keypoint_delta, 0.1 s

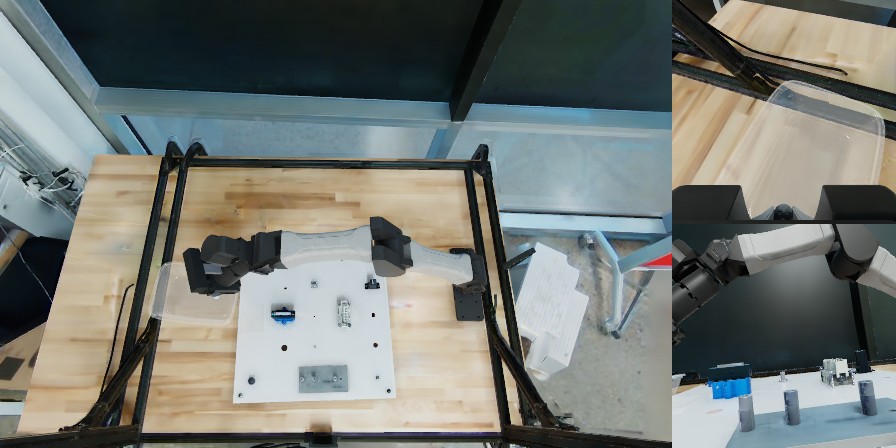R -268 980 247, -72 64 -27, -34 1 94, 13. Camera 1063, 3 91 40, 100 -3 0

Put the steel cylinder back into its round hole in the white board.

R521441501494498512503497487
